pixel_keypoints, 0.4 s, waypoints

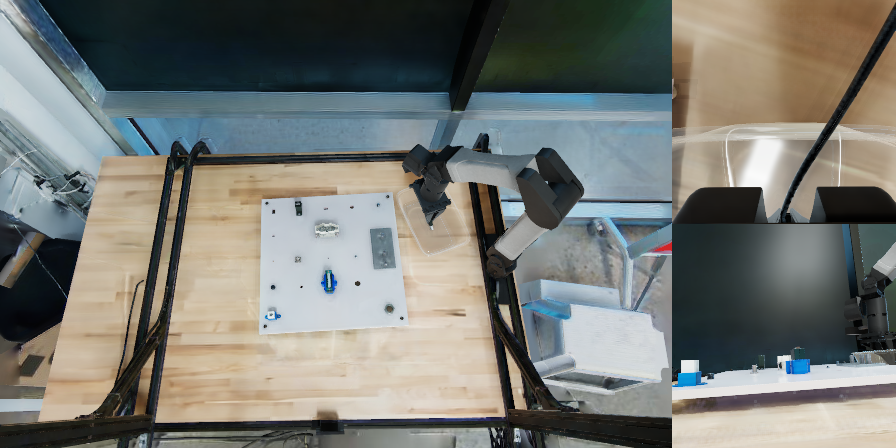R 266 -11 1147, -2 38 93, 95 -29 14, 6. Camera 1076, -1 -39 -92

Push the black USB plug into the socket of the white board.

R612448422593477431598473432
